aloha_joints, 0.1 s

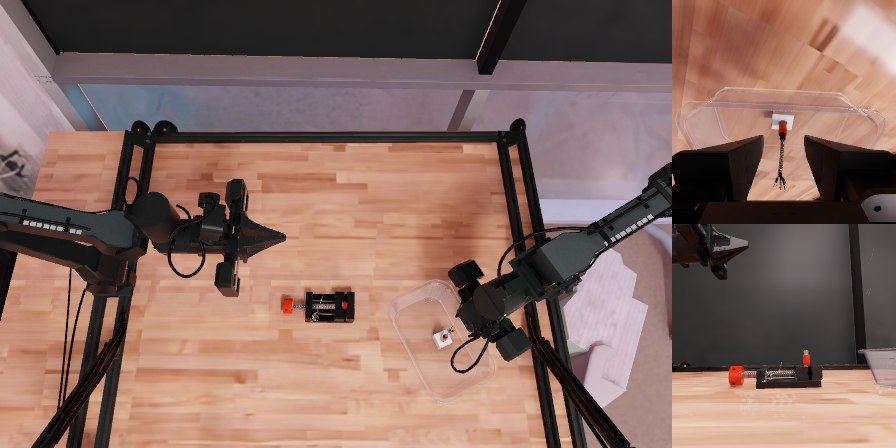R joints 28 56 34 -45 0 0, 191 105 85, 34 19 -92, -48 88 0, 38. Camera 480 321 1035, -4 -41 -91, -100 1 4
[0.497, 0.984, 0.602, -0.782, -0.006, 0.003, 0.48]

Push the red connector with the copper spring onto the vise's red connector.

[0.488, 1.072, 0.586, -0.678, -0.006, 0.003, 0.33]
